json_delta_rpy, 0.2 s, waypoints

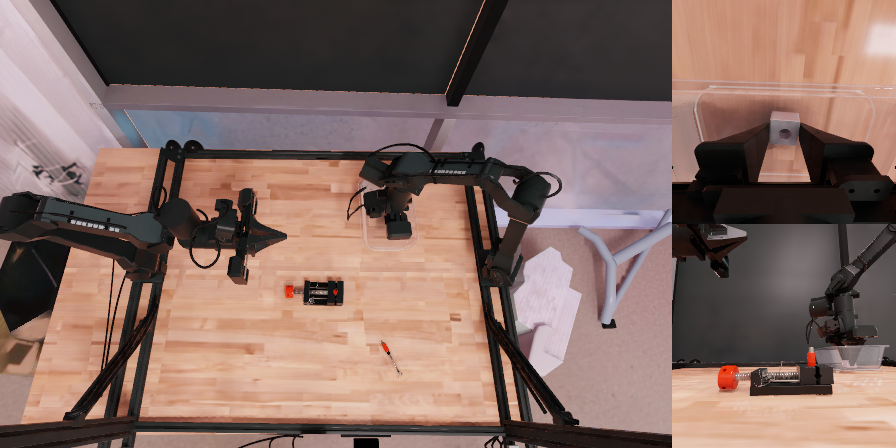R 267 -159 28, -2 0 -100, -6 100 0, 30. Camera 463 308 1017, -4 -41 -91, -100 0 5

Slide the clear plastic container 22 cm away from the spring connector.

{"arm": {"position": {"x": 0.0, "y": -5.8, "z": 0.0}, "rotation": {"roll": -0.3, "pitch": -0.1, "yaw": 0.1}, "grip": 0.13}}
